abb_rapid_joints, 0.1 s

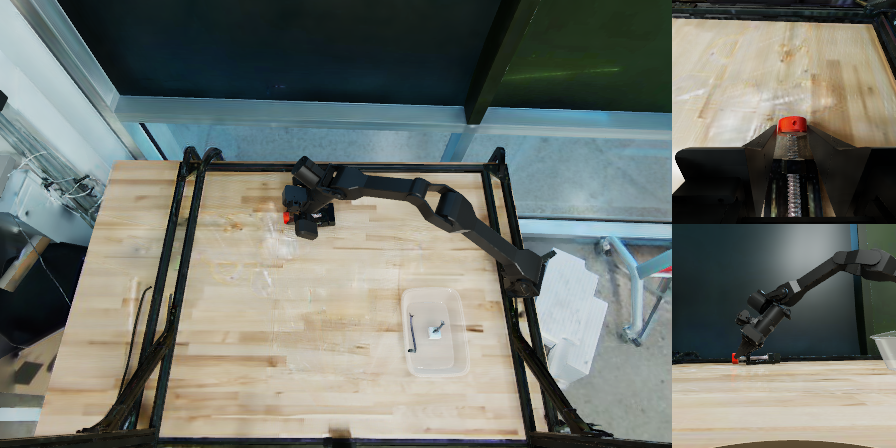R joints -23 150 125 -28 -20 -21, 606 -191 29, 65 9 -75, 10 -99 -3, 32. Camera 476 306 1034, 0 -43 -90, -100 -1 0
MoveAbsJ [-22.7,149.9,124.9,-28.1,-19.7,-21.4], vmax, fine, tool0;
g_MoveTo 32.4;

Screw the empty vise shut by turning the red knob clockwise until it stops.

MoveAbsJ [-20.5,146.3,117.1,-20.7,-11.7,-25.1], vmax, fine, tool0;
g_MoveTo 27.5;
